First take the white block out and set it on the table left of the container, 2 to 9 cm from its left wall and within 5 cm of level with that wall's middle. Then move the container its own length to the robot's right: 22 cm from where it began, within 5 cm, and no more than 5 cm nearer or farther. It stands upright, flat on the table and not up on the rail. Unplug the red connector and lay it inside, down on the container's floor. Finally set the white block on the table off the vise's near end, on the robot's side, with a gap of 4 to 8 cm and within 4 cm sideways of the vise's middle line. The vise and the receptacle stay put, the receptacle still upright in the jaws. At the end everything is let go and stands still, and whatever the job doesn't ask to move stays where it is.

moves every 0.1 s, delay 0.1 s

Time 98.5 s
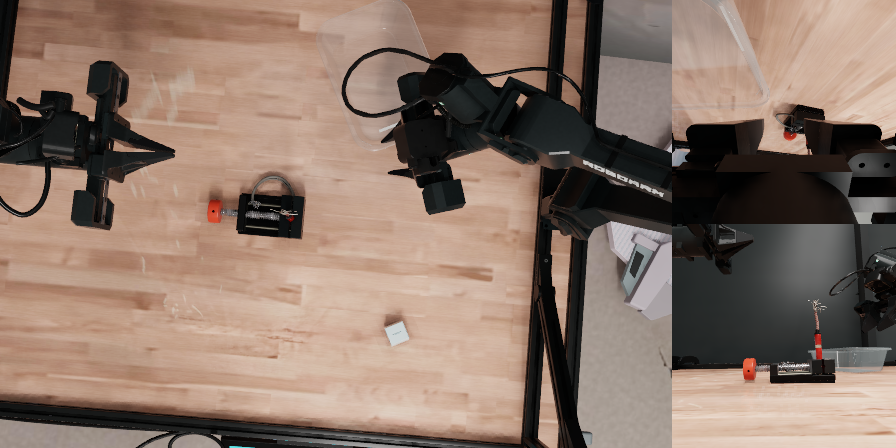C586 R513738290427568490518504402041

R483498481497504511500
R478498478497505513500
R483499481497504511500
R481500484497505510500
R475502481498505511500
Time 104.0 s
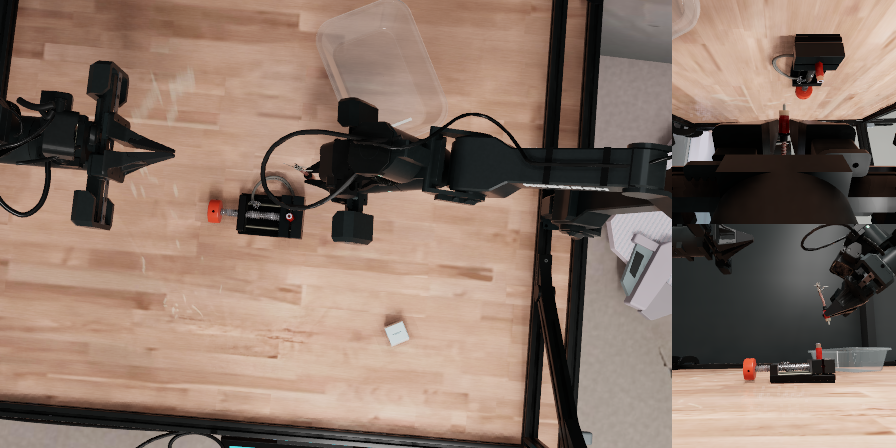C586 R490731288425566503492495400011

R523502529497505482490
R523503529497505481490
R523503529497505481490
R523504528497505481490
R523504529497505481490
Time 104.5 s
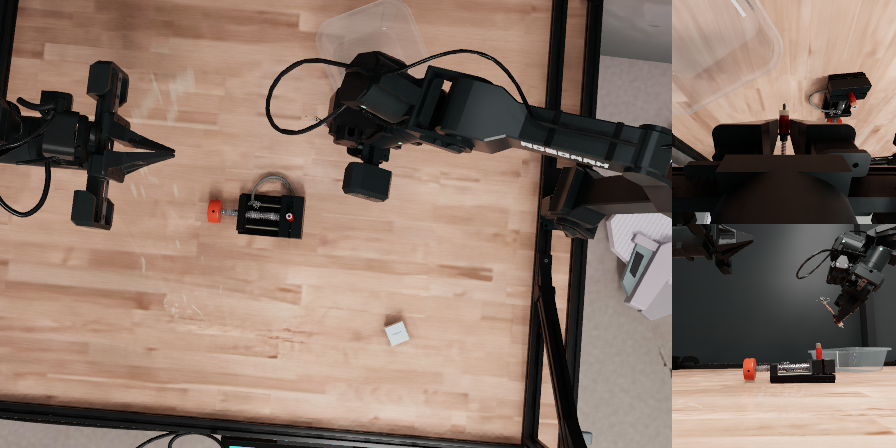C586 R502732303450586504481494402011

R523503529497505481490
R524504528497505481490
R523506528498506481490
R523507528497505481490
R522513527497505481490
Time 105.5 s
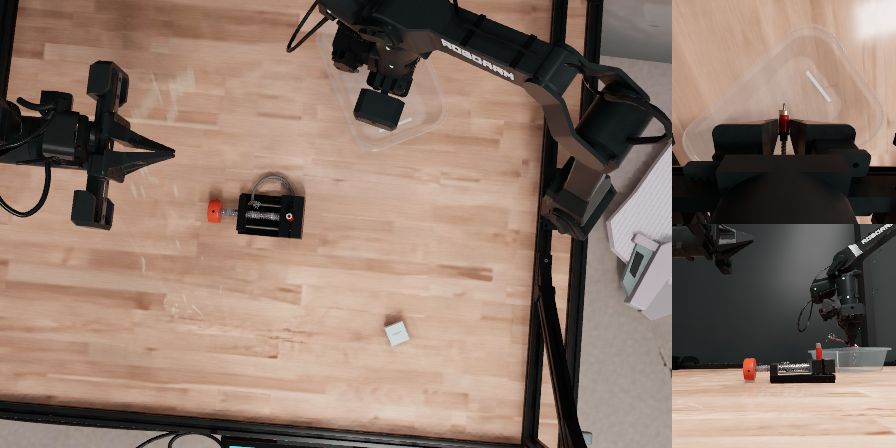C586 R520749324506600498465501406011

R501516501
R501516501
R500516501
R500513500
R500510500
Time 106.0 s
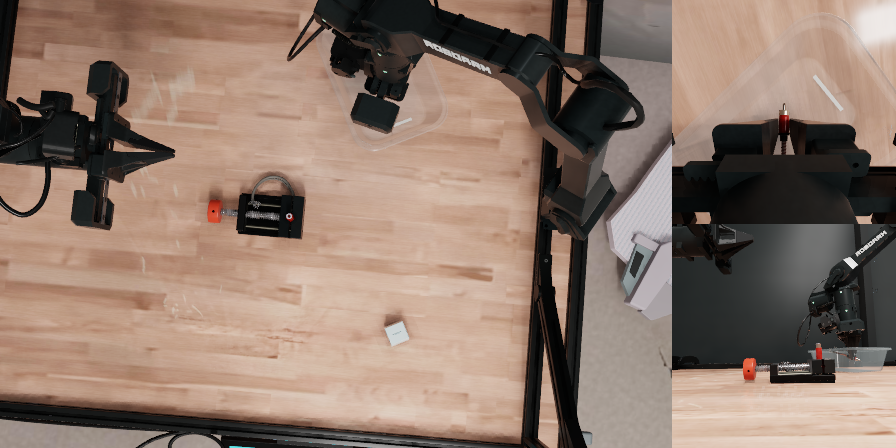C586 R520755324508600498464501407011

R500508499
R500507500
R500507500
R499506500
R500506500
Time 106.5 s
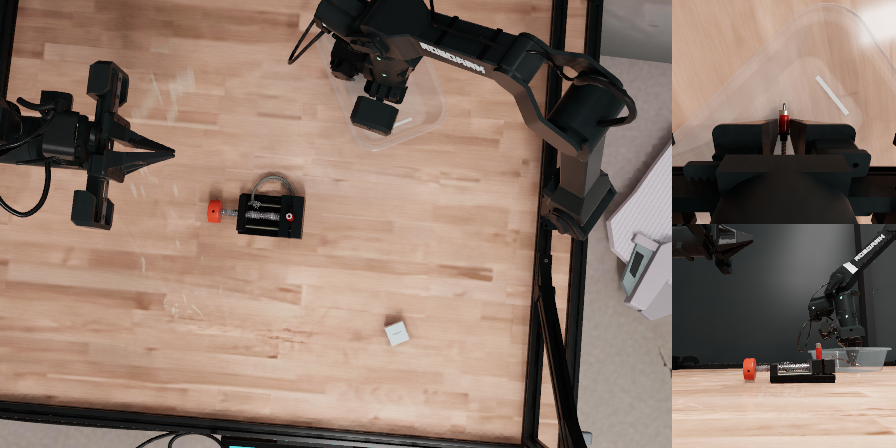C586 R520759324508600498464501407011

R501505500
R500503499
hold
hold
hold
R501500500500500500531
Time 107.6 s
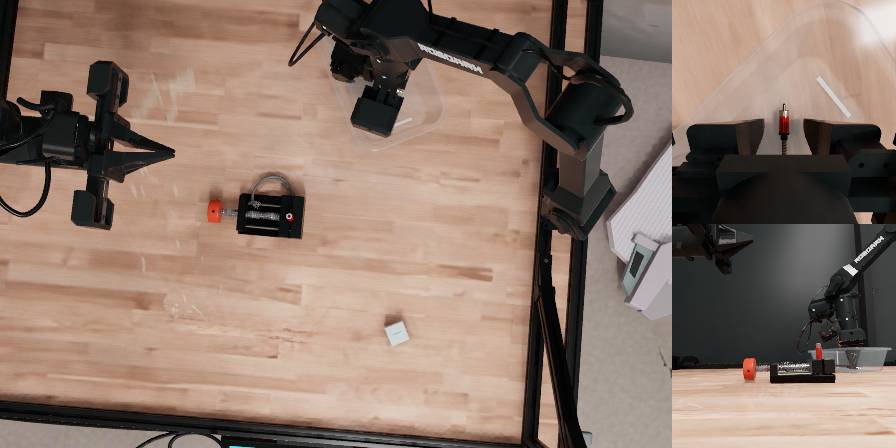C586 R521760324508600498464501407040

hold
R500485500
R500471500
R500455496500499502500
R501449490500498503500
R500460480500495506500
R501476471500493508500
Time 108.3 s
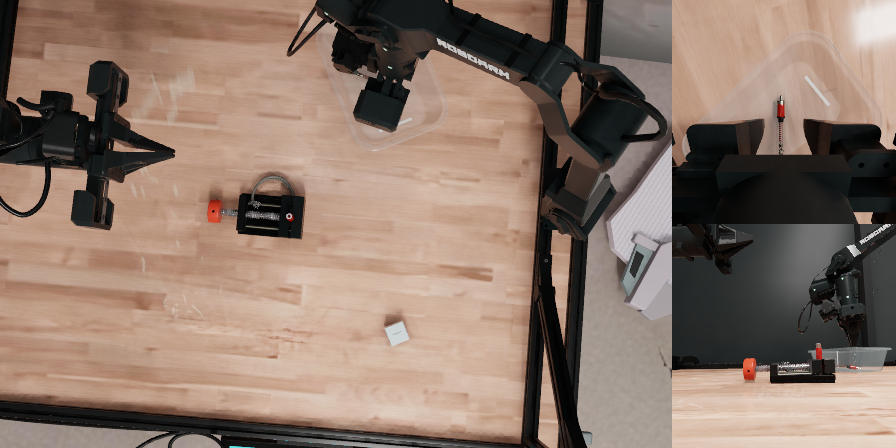C586 R521740319503600499468499405040

R502486469499493508500
R501492467499492509500
R501498464499491510500
R501501466499492510500
R501500467500492510500
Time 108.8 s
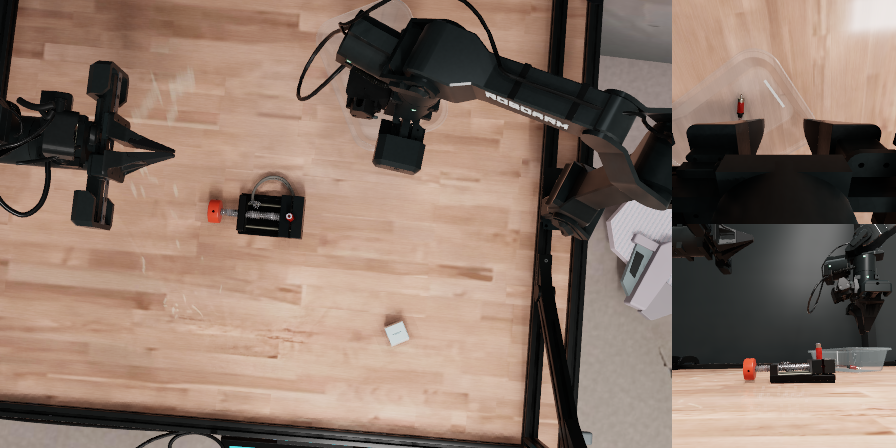C586 R521737304488599497481494402040

R502500465500492510500
R501500466500492510500
R501501466499492510500
R501501465499492510500
R501500466499492509500
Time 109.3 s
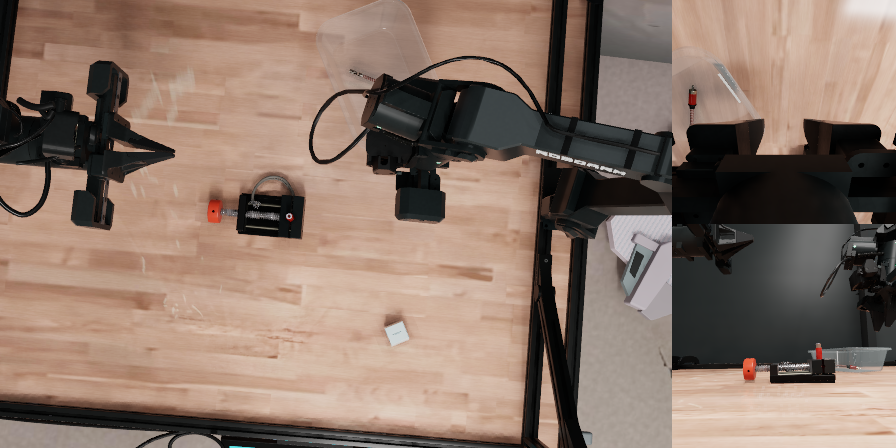C586 R522738285471595493498492400040

R501501466499492510500
R502502464499492510500
R501502464499492509500
R501502464500492509500
R501505465500492510500
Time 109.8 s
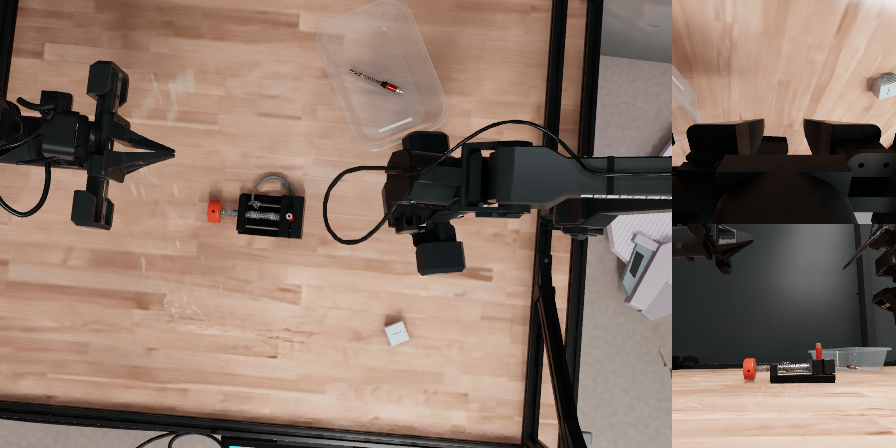C586 R522738269458590488512492401040

R501505464499493510500
R501505464499493509500
R501506463499493509500
R501508464499493509500
R501508464499493509500
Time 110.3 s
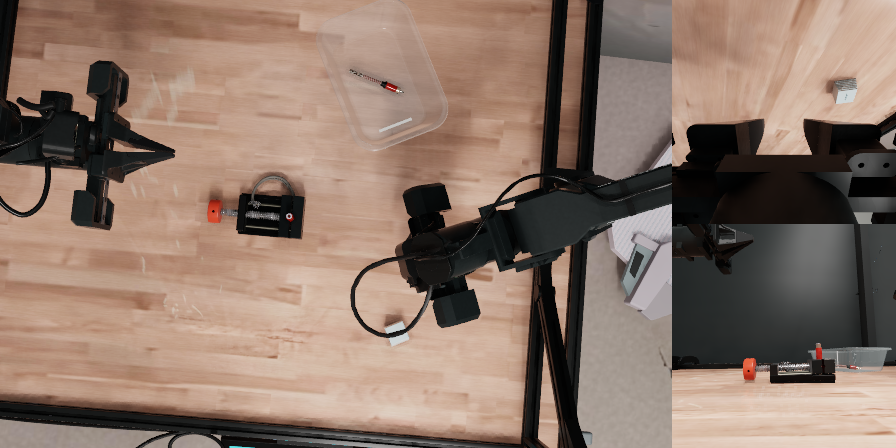C586 R523742251446582480526494404040

R500508466499494508500
R500508470500494507500
R500506478500496505500
R500505483500497504500
R500505485500497503500
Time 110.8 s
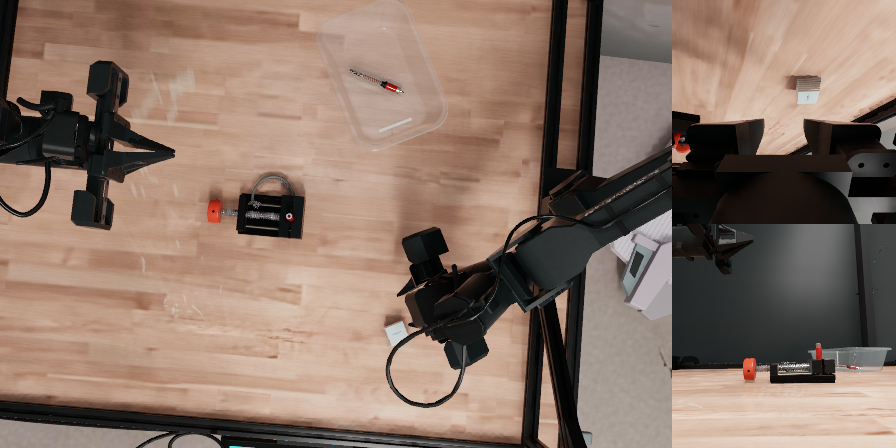C586 R523745238439575475535497407040

R500504486500498503500
R501504489500498502500
R500503491
R500502493500499501500
R500501494500499502500
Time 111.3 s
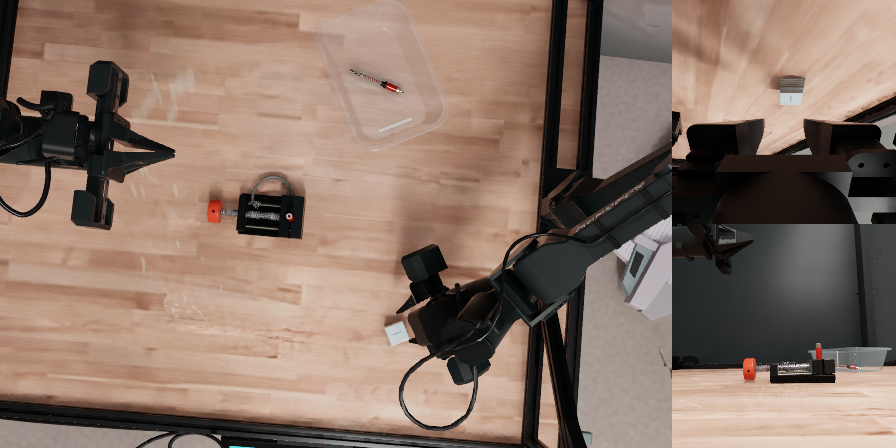C586 R523747232438573473539499408040

R500502494
R500502495500499501500
R500502494499499502500
R500501496
hold
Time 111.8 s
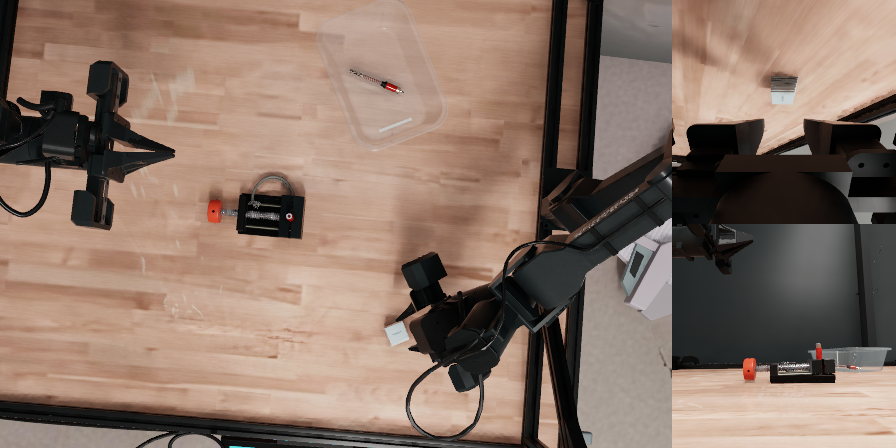C586 R523748229436571471540499409040

hold
hold
hold
R500502501503500495519
R499502500505500490519
R499503499506500486512
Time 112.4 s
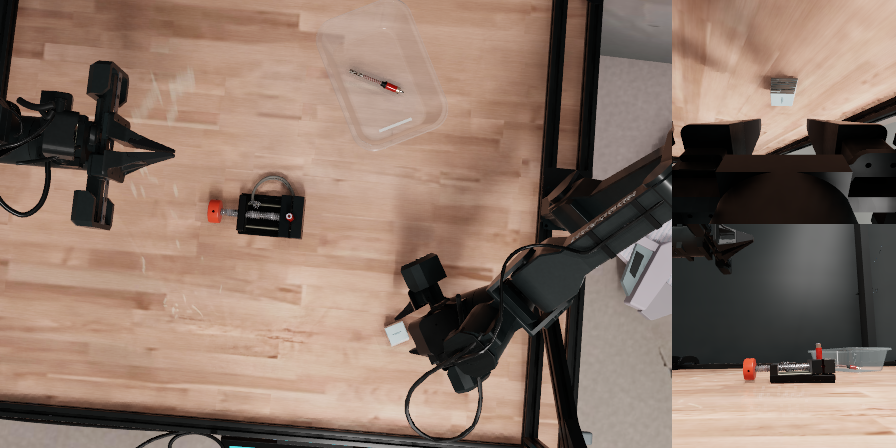C586 R523748230440576474540500408058

R500505498507500483500
R500509498507500482500
R499511498507500482500
R498513498505500489500
R497513497503500495500
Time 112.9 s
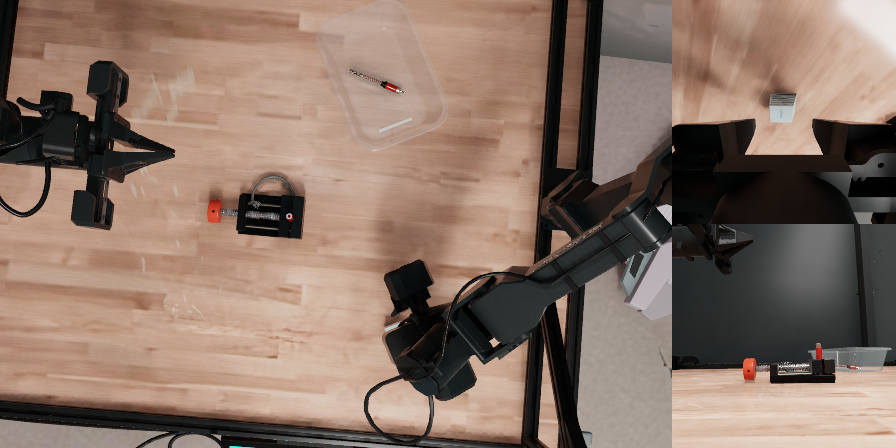C586 R522753230464592484538499408059

R496511497
R497509498500500498500
R498507499
R498505499
R498505498501500499500
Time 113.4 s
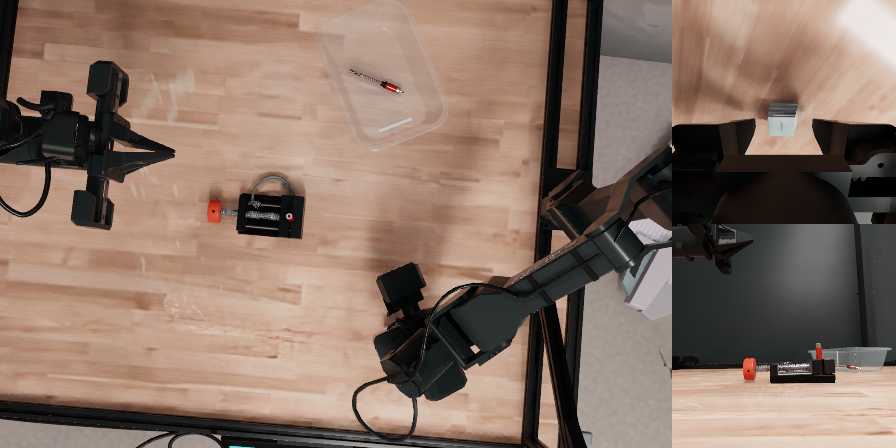C586 R521758229467593485538499408059

R498505498
R497505498
R499504499
hold
hold
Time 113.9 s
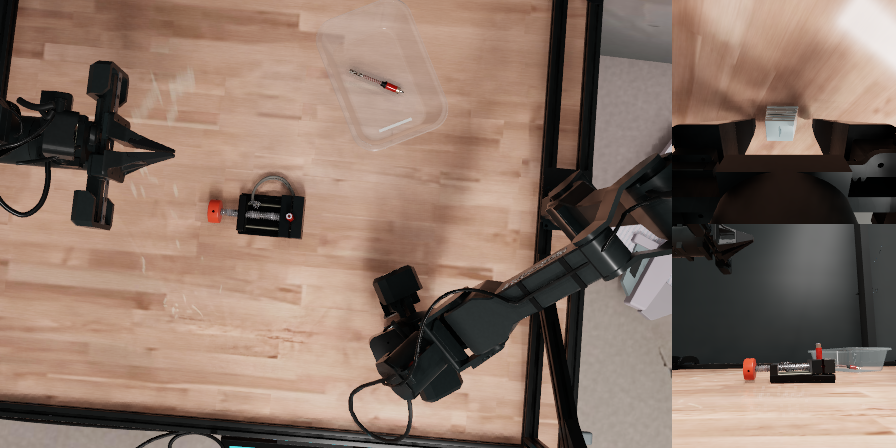C586 R521760229468594486538500408059

hold
hold
R500499500500500499460
R500500500500499499460
R500500500500500500460
R500500499500500500471
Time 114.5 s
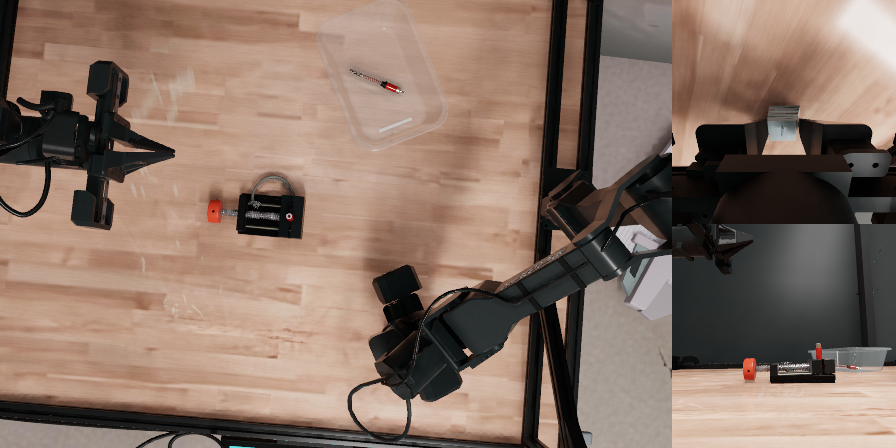C586 R520760229468594486538500408030

R500501500500500500471
R500500500500500500471
R498489506
R497478511500501500490
R492477521500506501490
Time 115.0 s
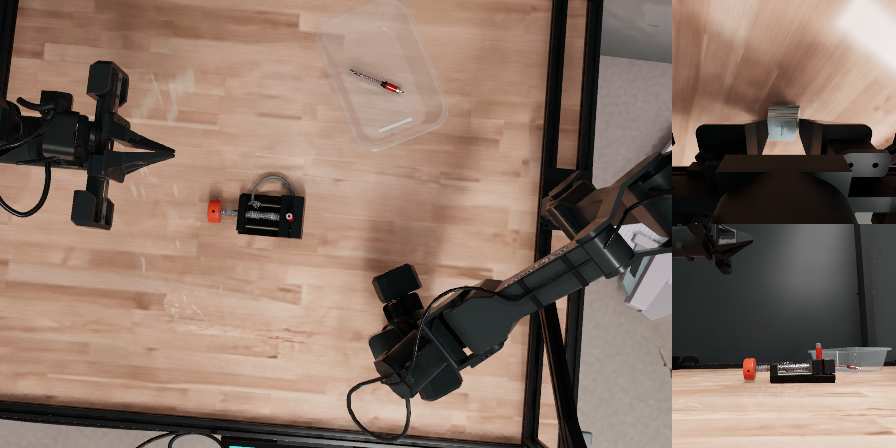C586 R520756231468594487538500407030

R489483529500509501490
R488488529500509500490
R487493529500510500490
R487498531500511500490
R488500531500511500490
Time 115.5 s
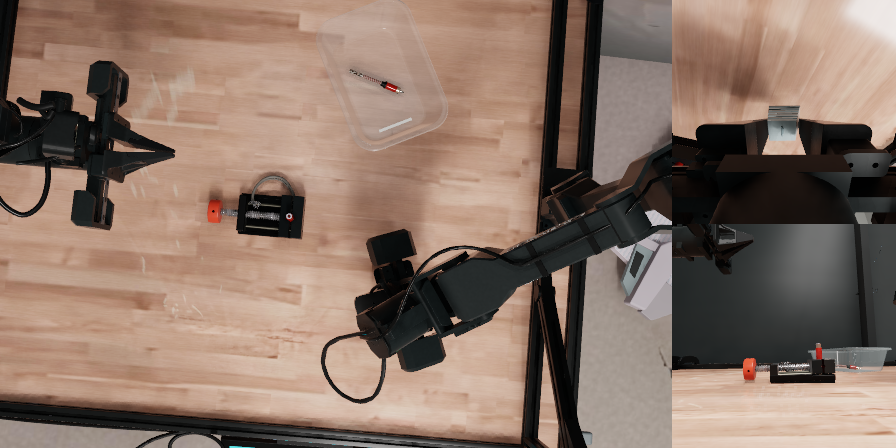C586 R514751245466594493521500402030

R488500532500511500490
R486500533500511500490
R486500531500511500490
R487502531500511500490
R488505529500510500490
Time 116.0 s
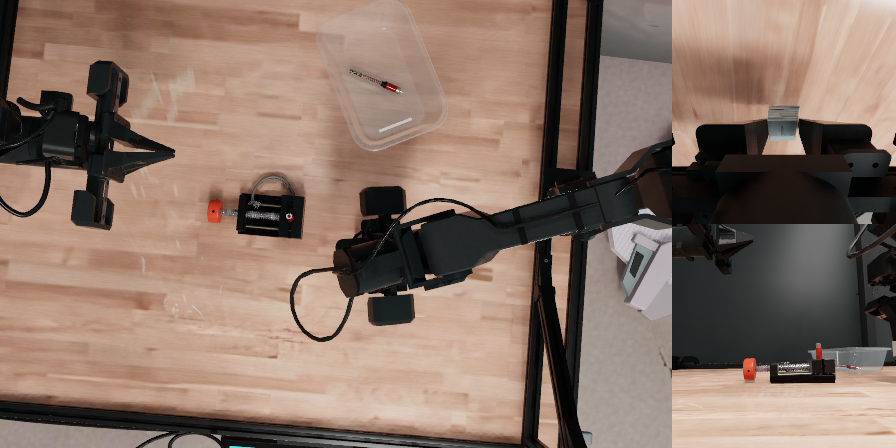C586 R508751261465594500502500400030

R489505526500509500490
R492503517500506501490
R495507511500503501490
R497512507500502500490
R498513505
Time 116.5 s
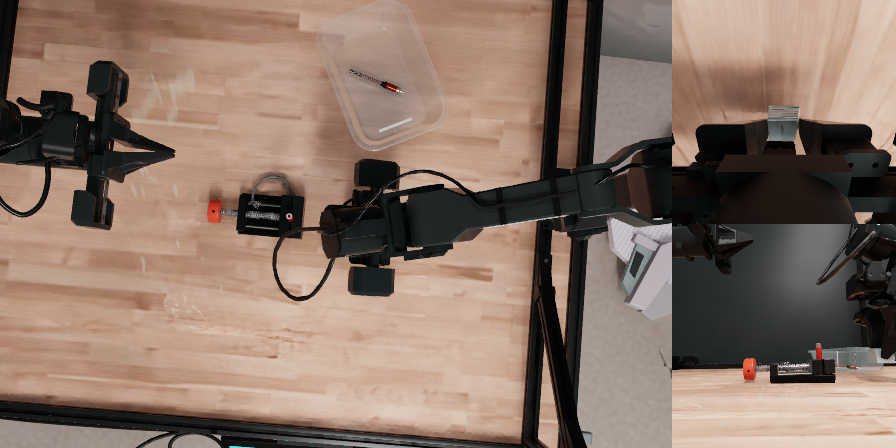C586 R504755269464593503493501400030

R499510504
R499507504
R499506503
R499506502500501500490
R499506503
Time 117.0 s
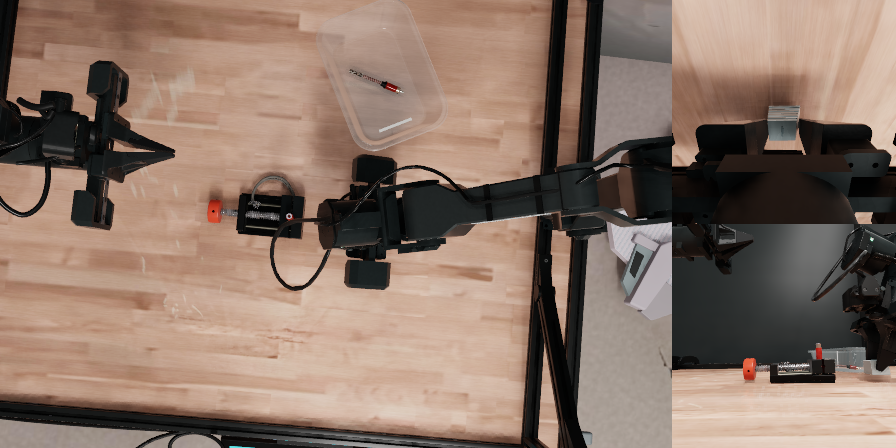C586 R503758271464593503492501400030

R499505503
R499505502
R500503501
hold
hold
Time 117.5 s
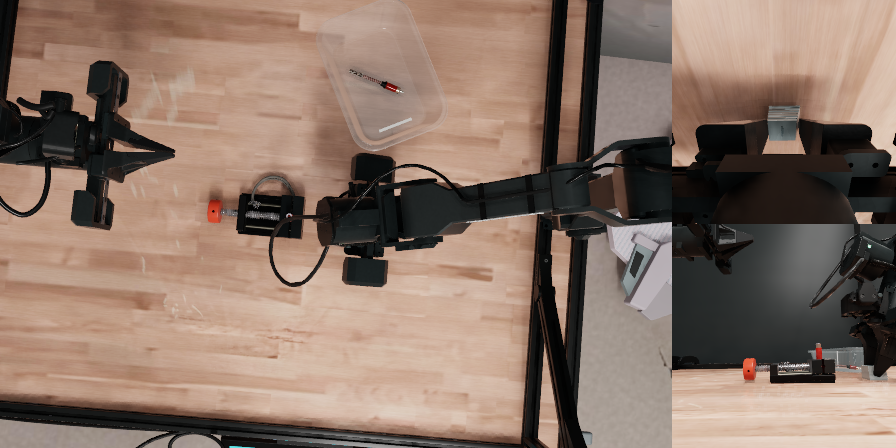C586 R503760272464593504491500400030

hold
hold
R500500500500501499522
R501500500500500499522
R500499500500500500519
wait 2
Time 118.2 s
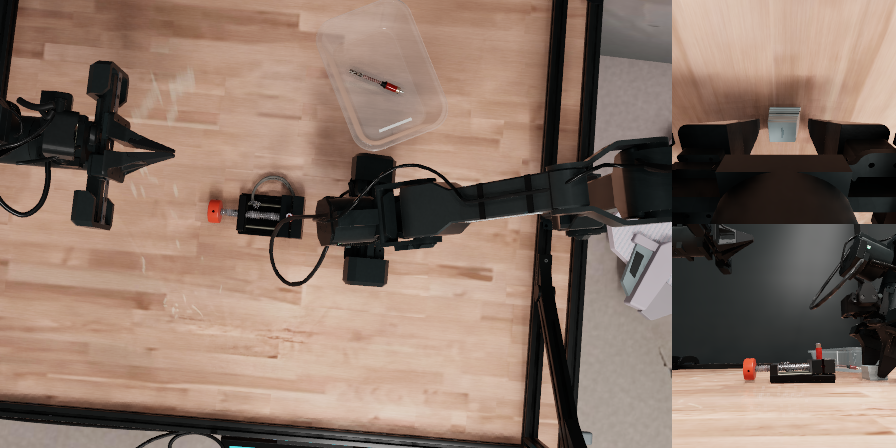C586 R504760272465594504491501400050

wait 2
R503488500
R506475499
R514463499500500503500
R519457498500500505500
R526458498500500507500
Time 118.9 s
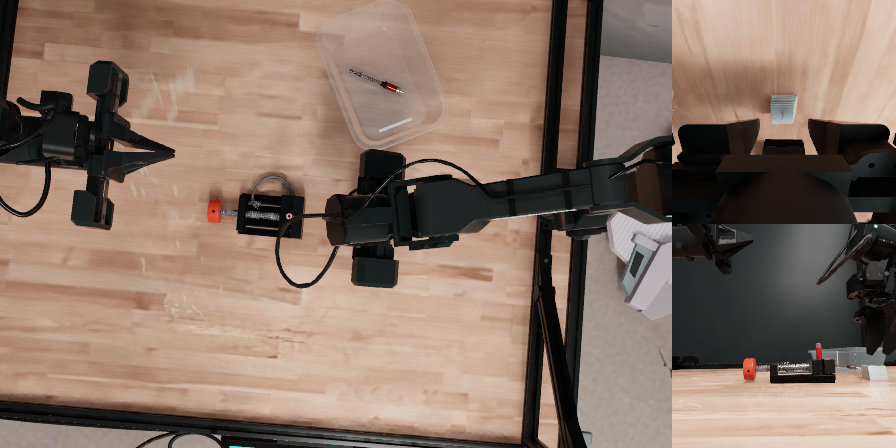C586 R509745271461592503491500400050

R530460498501500508500
R529463498501500509500
R527466498500501508500
R515480499500501505500
R505494500
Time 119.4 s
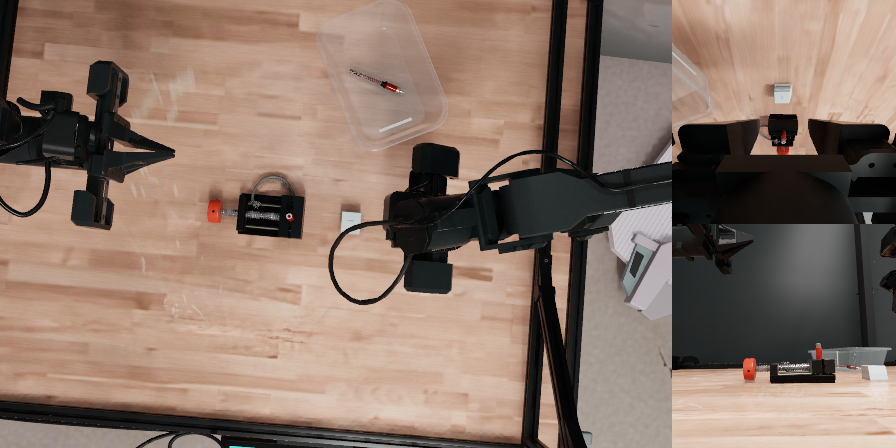C586 R520730270450587504491500400050

hold
hold
hold
hold
hold
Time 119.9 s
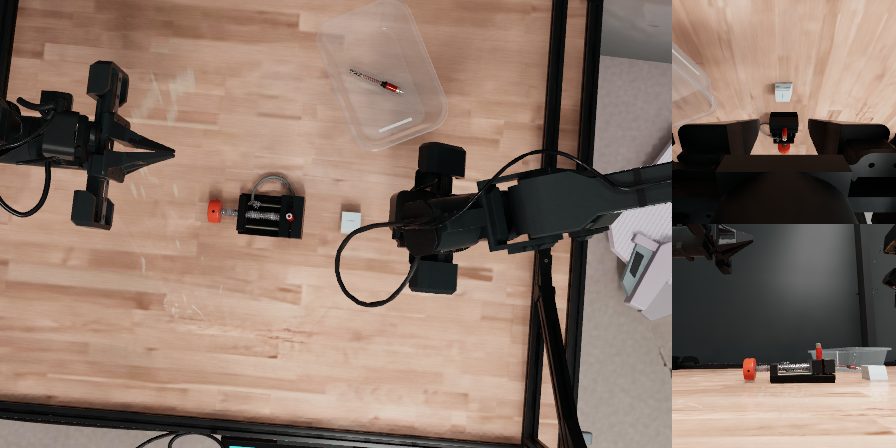C586 R520730270450586505490500400050

hold
hold
hold
hold
hold
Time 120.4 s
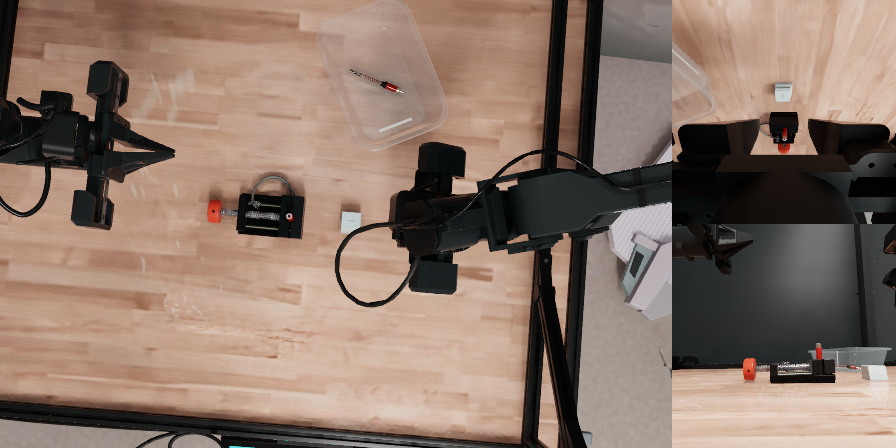C586 R520730270450586505490500400050

hold
hold
hold
hold
hold
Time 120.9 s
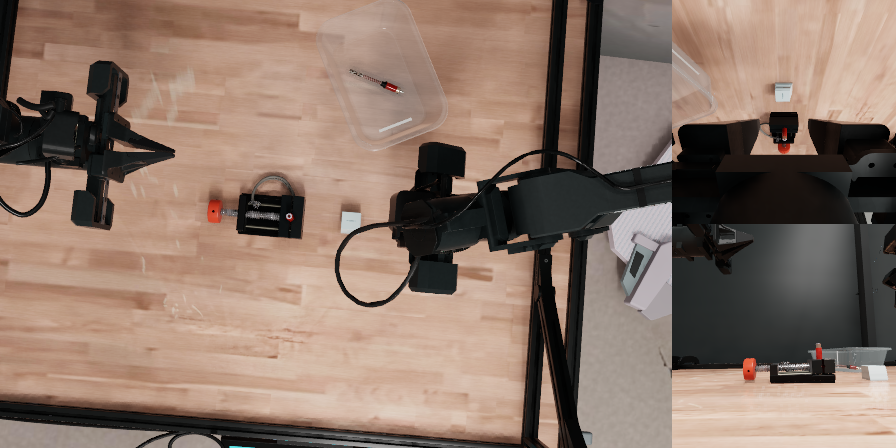C586 R520730270450586505490500400050

done
